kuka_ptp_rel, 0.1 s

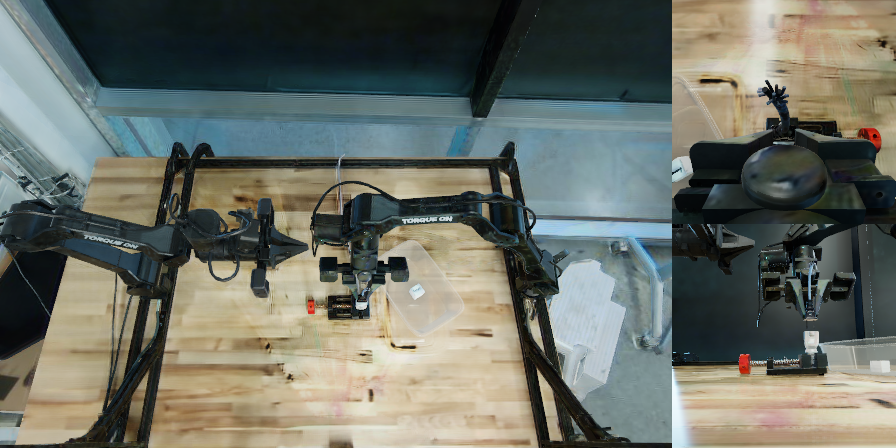R joints -5 125 107 -75 -29 84, 419 49 115, 0 50 -87, 100 1 0, 19. Camera 484 327 1049, -1 -44 -90, -100 0 1

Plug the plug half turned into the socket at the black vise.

PTP_REL {A1 0.06, A2 0.04, A3 -0.34, A4 0.40, A5 0.00, A6 0.07}
GRIP(0.0)
